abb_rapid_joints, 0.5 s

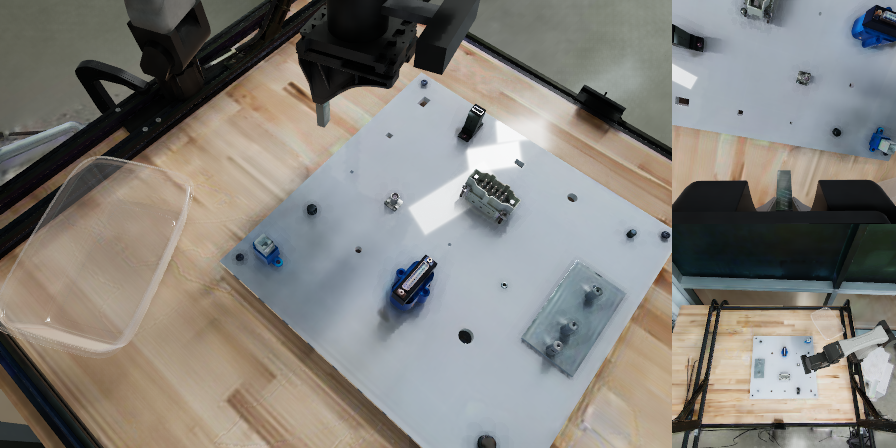R joints 18 86 72 -71 7 3, 226 53 128, 12 -9 -99, 25 -96 12, 13. Camera 487 -211 534, -30 33 -89, 74 67 0
MoveAbsJ [17.9,86.1,72.5,-71.3,7.0,2.6], vmax, fine, tool0;
g_MoveTo 13.3;

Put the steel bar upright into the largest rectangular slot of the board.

MoveAbsJ [31.9,97.7,86.2,-72.8,13.9,26.7], vmax, fine, tool0;
g_MoveTo 0.0;
